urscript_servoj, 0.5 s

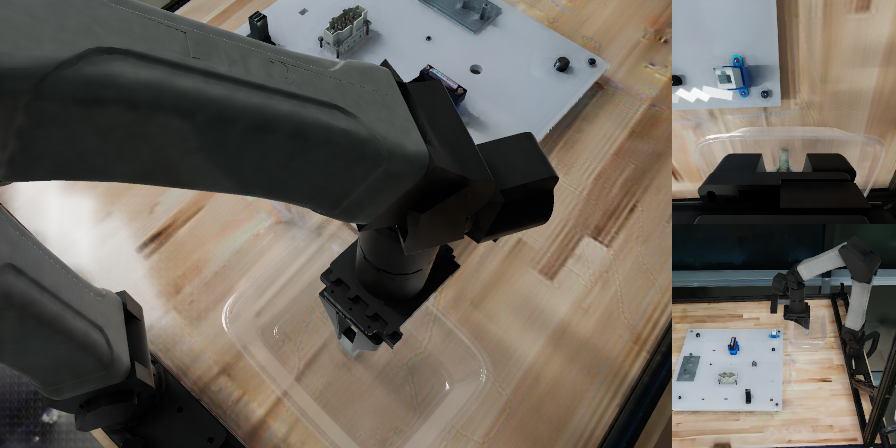R joints -32 90 53 -54 0 -27, 165 -129 49, -1 0 -100, -8 -100 0, 13. Camera 58 -207 535, 34 30 -89, 65 -76 0
servoj([-0.5623, 1.5652, 0.9229, -0.9406, 0.0026, -0.4786])
rq_move(209)

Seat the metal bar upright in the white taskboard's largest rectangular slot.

servoj([-0.3825, 1.4345, 1.1382, -1.2401, 0.0087, -0.3045])
rq_move(255)
